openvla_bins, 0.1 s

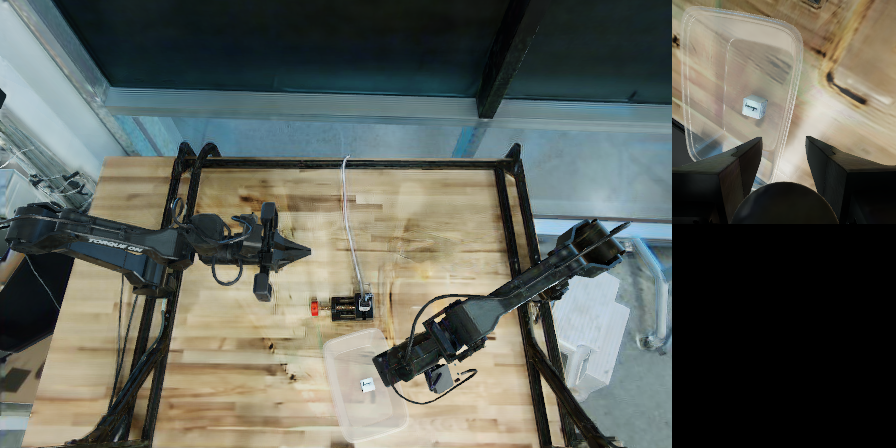R 139 286 883, -30 50 81, 85 -25 47, 37. Camera 1034, -1 -42 -91

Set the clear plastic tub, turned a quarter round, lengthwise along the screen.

128 130 130 128 129 133 120
